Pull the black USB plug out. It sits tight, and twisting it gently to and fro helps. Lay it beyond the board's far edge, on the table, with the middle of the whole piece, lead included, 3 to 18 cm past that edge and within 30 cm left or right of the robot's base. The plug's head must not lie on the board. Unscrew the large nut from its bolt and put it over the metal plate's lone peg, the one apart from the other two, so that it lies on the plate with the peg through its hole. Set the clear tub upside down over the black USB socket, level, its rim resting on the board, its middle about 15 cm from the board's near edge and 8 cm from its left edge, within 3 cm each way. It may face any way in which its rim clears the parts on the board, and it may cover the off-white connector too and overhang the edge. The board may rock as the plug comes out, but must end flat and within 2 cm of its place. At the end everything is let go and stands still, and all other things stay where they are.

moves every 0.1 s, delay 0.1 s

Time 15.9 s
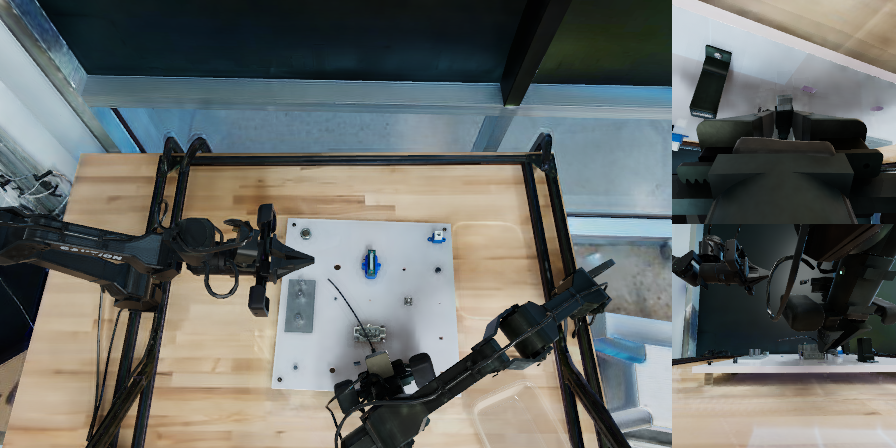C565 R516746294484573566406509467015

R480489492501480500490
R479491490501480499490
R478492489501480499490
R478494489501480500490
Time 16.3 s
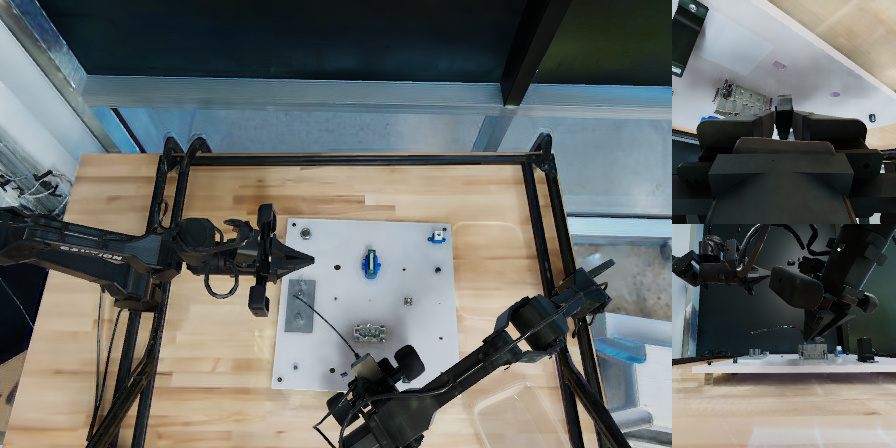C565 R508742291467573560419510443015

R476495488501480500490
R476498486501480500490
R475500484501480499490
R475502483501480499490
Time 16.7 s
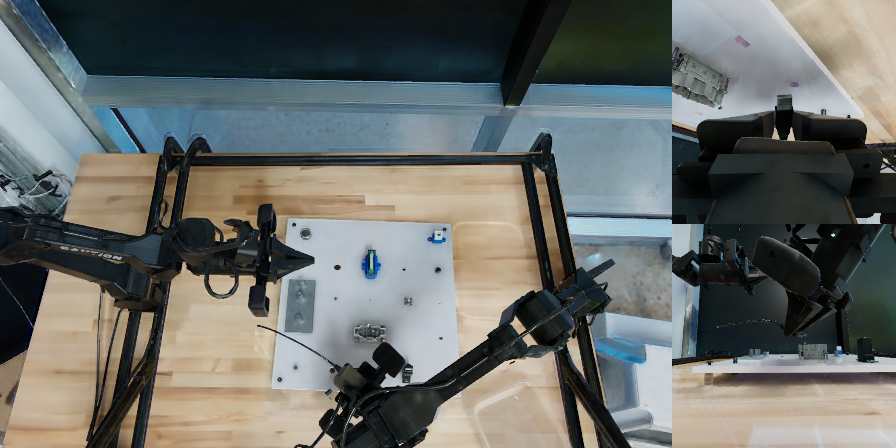C565 R498740285452573549438512422015

R475503482501479500490
R475504482501480500490
R475505483501480499490
R475505483500480499490
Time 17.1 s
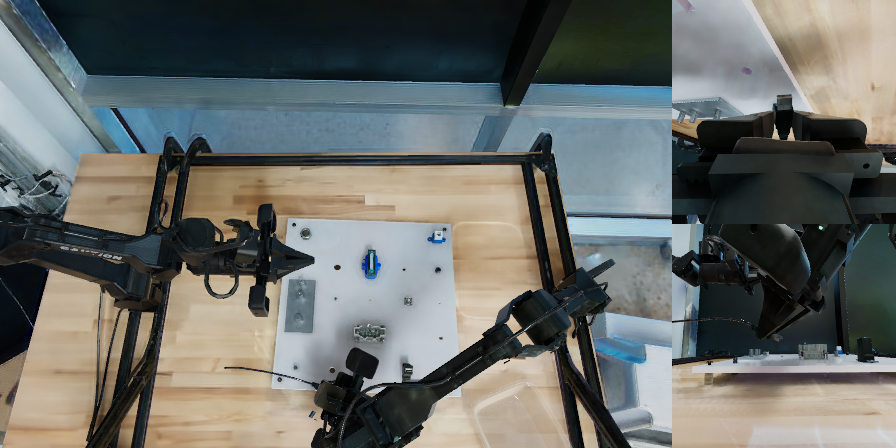C565 R488742278441573535462513408015

R473506484500480500490
R473508485501479500490
R474513489501485500490
R477514493501491500490
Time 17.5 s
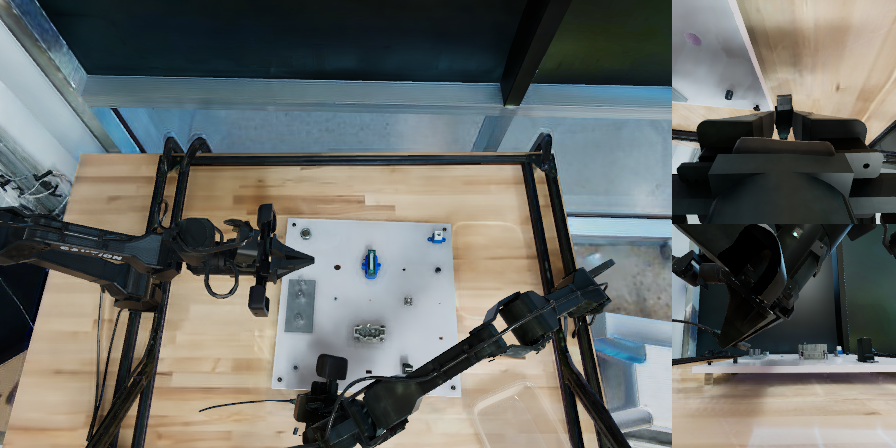C565 R477745272434573518489514402015

R482513496500495500490
R486510499499497500490
R488510500500497500490
R491509500
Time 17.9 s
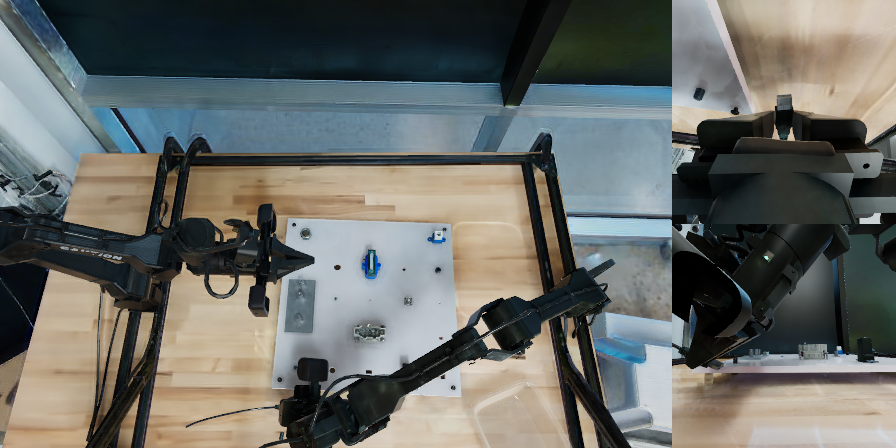C565 R471750271434574513496513401015

R492507500500498500490
R494504499
R495505500
R495505501500499499490
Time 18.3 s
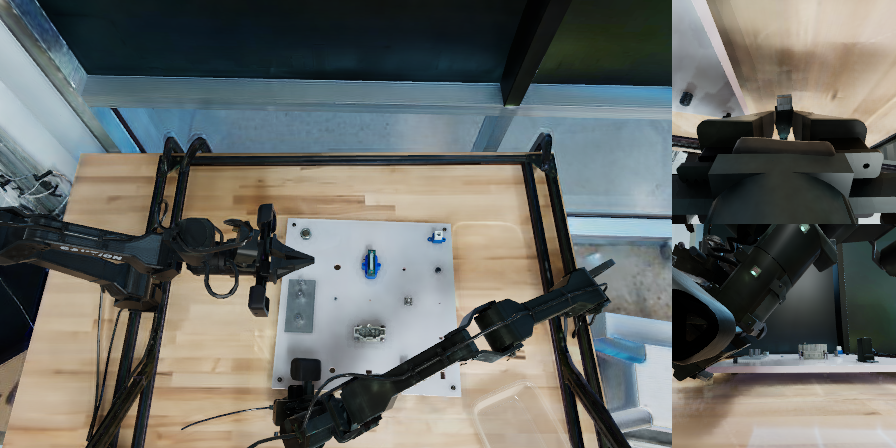C565 R468753271433574511498513401015

R495504500
R496504500
R496502500
R498501499
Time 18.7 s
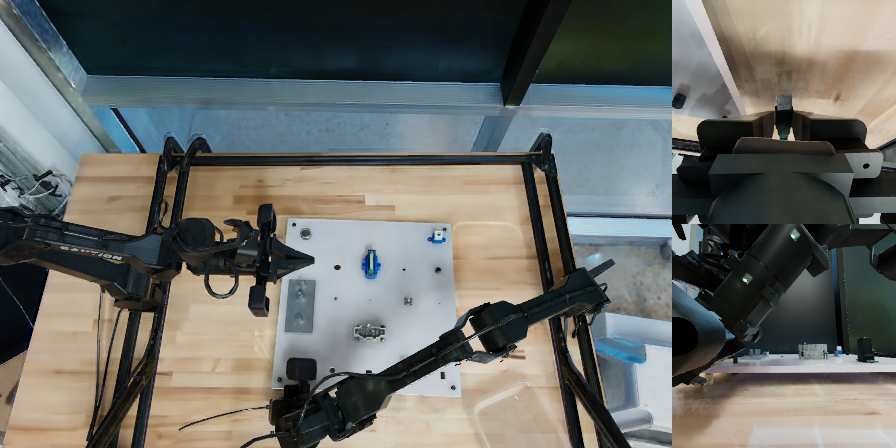C565 R466755271434574511499513401015

hold
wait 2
R500503500
R500505500
R501504500
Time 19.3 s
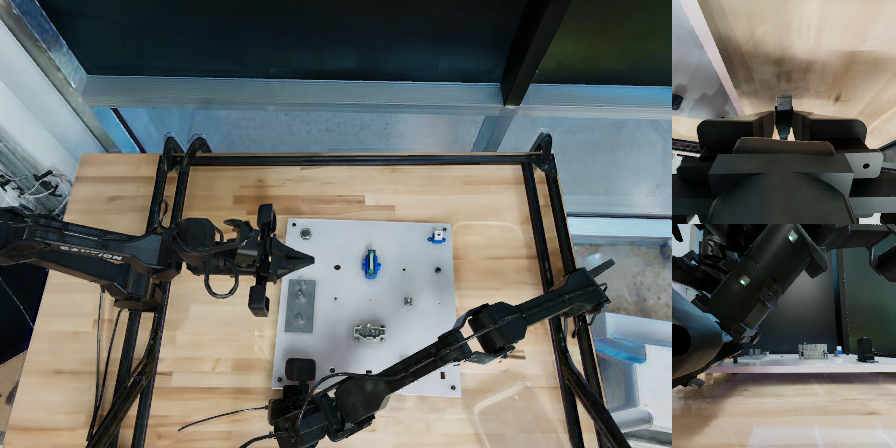C565 R465755271434574511499513401015

R501505500
R500505500
R500505500
R500504500
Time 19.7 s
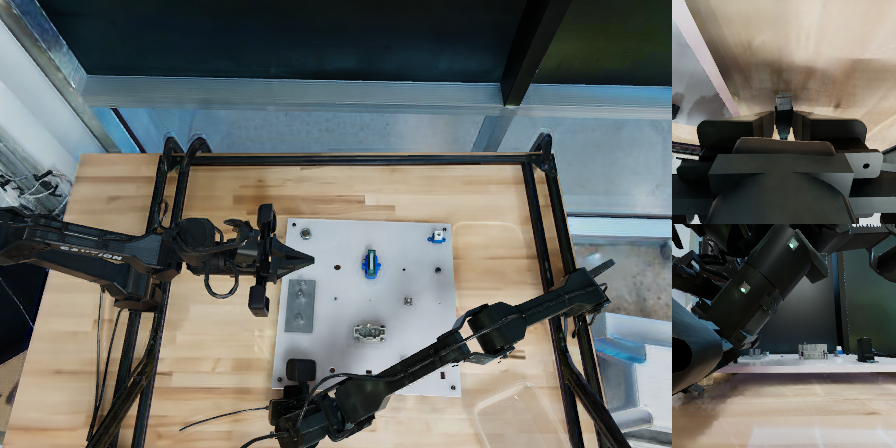C565 R466757271434574511499513401015

R500504500
R500504500
R500500500
R500500500
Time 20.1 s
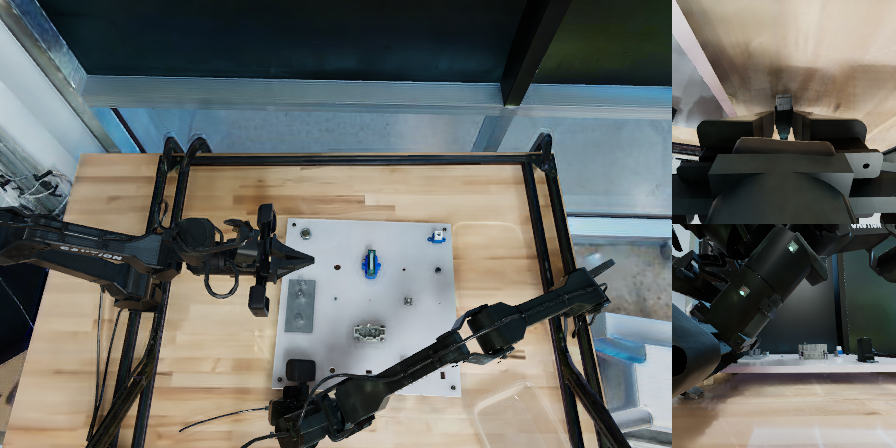C565 R465758271433574510499513401015

hold
hold
hold
R500501500500500500514
R500500500500500500514
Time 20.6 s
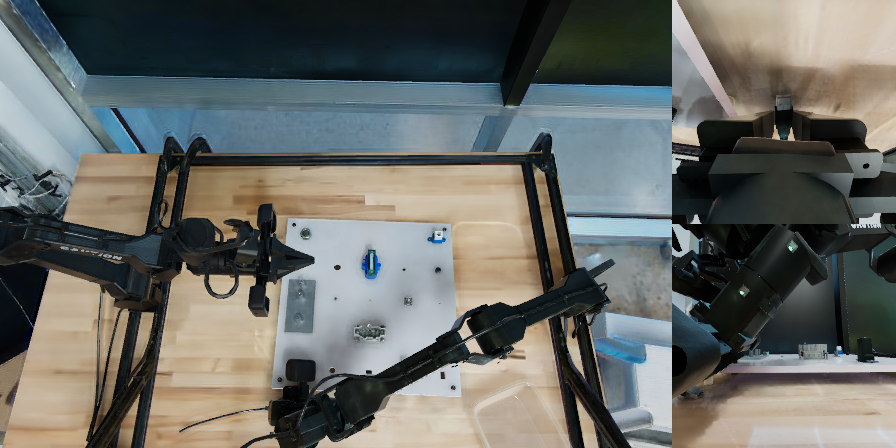C565 R465758271434574510499513401016

R502497500500500500513
R503492500
R515481497496506504510
R526471496493512507509
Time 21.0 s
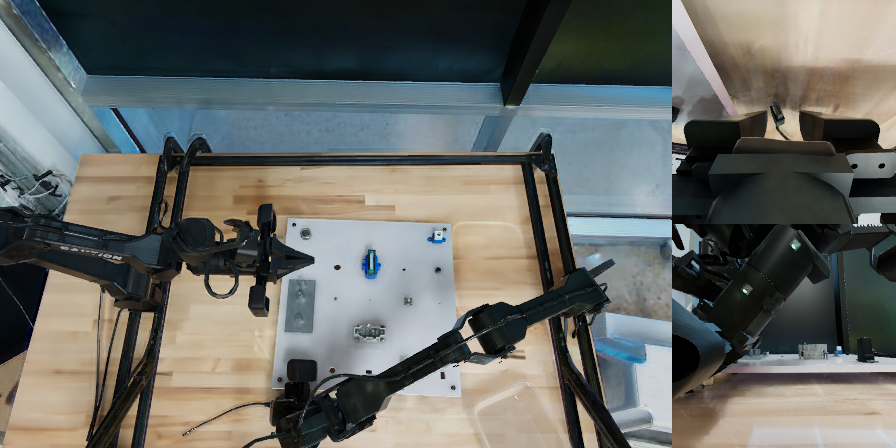C565 R467756271434574511498513401030

R529472501492514508511
R527476508492514508506
R521485522495510506500
R517491530498507503500
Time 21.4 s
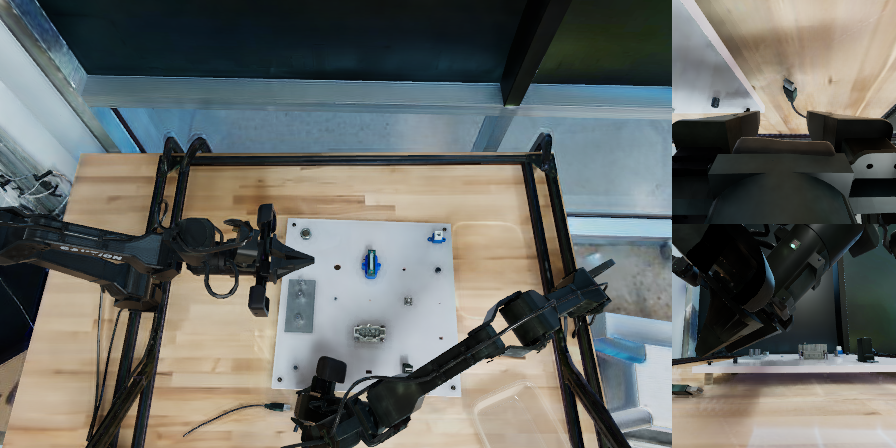C565 R477746272428568516480502402042

R511494524500503501500
R509497527501503501500
R510498531501503501500
R510498533500503501500
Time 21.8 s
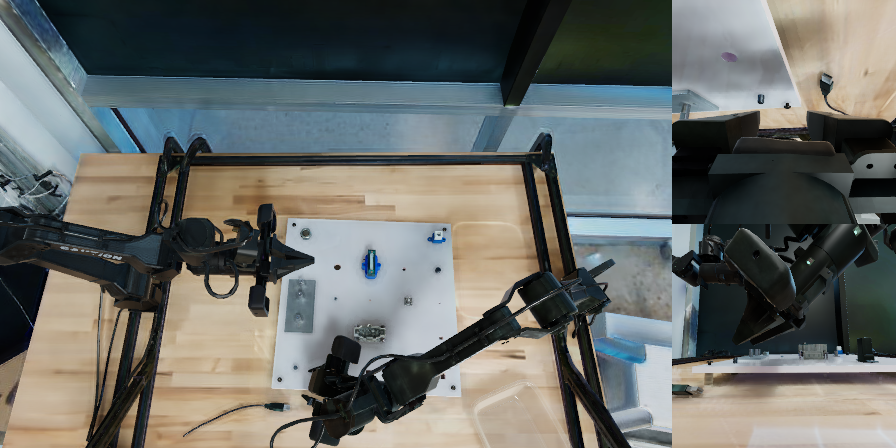C565 R482744283428566520474501403042

R510499534500503501500
R510499533500503501500
R510498532500503501500
R510498533500503501500
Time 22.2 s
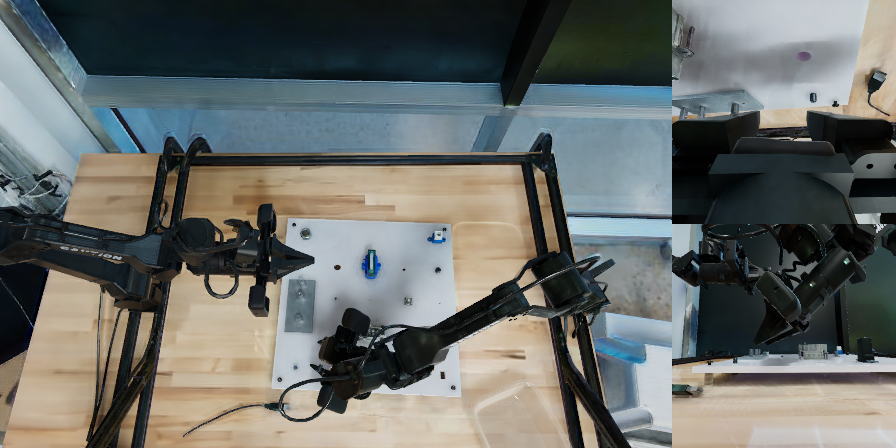C565 R486743297428565524469501405042

R510498534500503501500
R510499533
R510498534500503501500
R510498535500504501500
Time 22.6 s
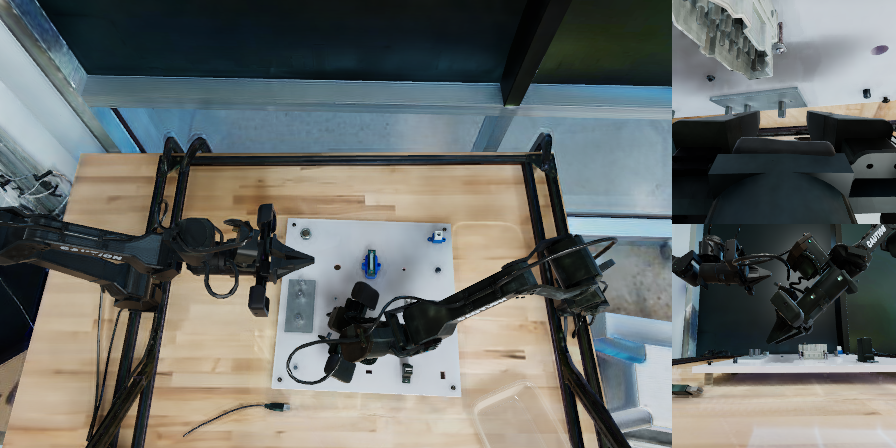C565 R490742311428565526466501406042

R509498533500503501500
R507498533500503501500
R505499536501503501500
R503499530500503501500
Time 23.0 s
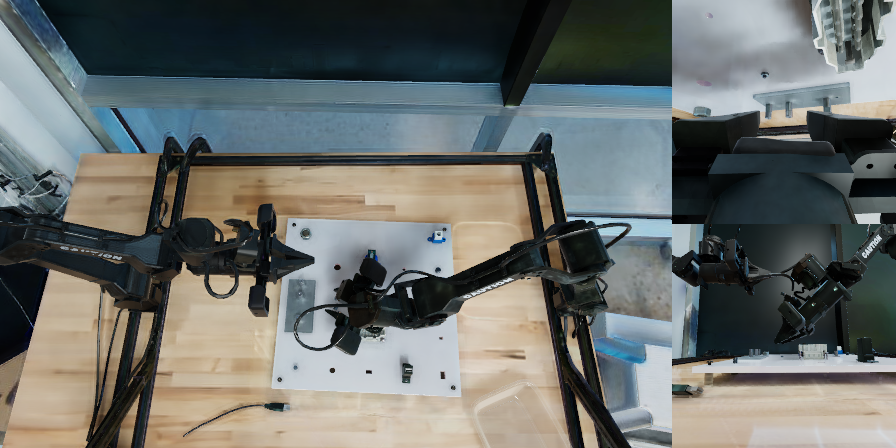C565 R494742324429564530462500408042

R499499532500507500500
R496499533500511499500
R495498528500510500500
R491499528499511500500
